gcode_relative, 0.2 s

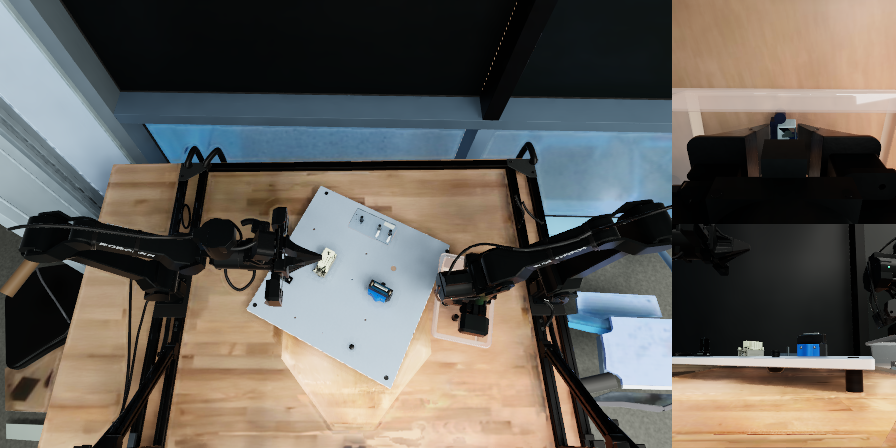R 184 26 18, 0 -1 -100, 19 98 -1, 22. Camera 480 311 1054, 2 -43 -90, -100 -1 -2

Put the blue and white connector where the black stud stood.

G91 G1 X0.0 Y0.0 Z4.4 A0.0 B0.0 C0.0 S8.8
